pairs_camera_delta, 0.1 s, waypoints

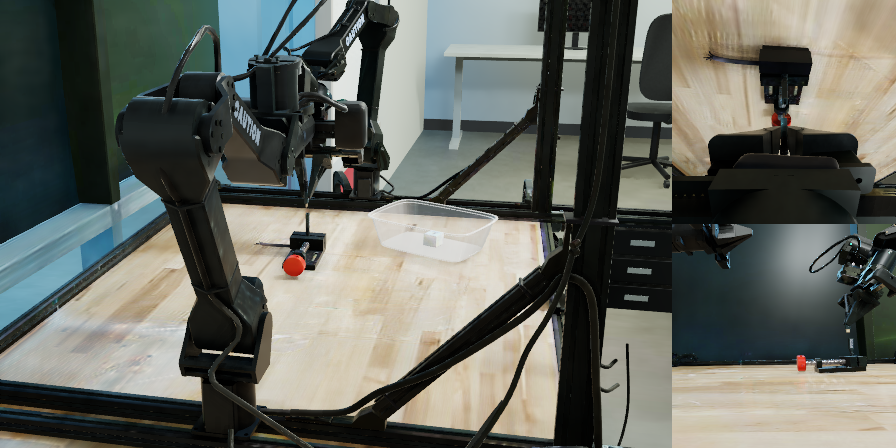R -51 -56 1428, -6 96 -27, 99 3 -11, 6. Camera 489, 0 -95 -30

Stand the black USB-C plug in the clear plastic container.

position x=+3 y=-4 z=-1 rotation rx=-0.5 ry=+0.2 rz=+0.0 grip=-6
